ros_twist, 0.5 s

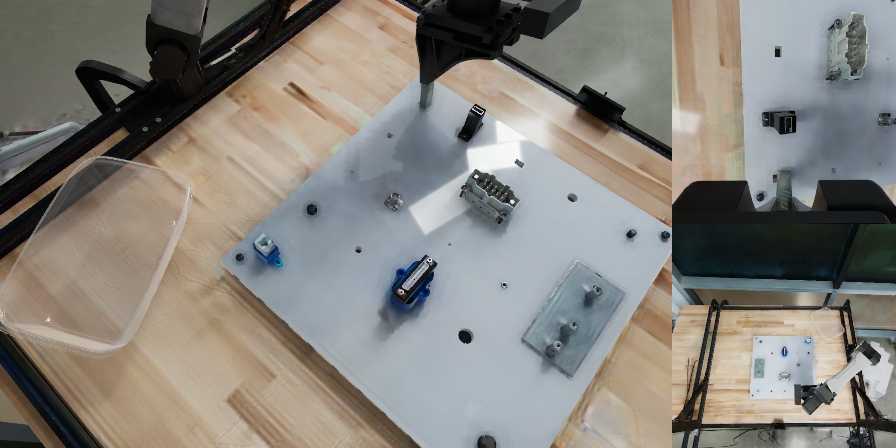R 276 199 78, 23 -21 -95, 1 -98 22, 13. Camera 487 -211 534, -30 33 -89, 74 67 0

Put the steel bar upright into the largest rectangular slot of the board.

twist: {linear: {x: -0.034, y: 0.014, z: -0.007}, angular: {x: -0.07, y: 0.07, z: 0.11}}
gripper: {position: 0.000}
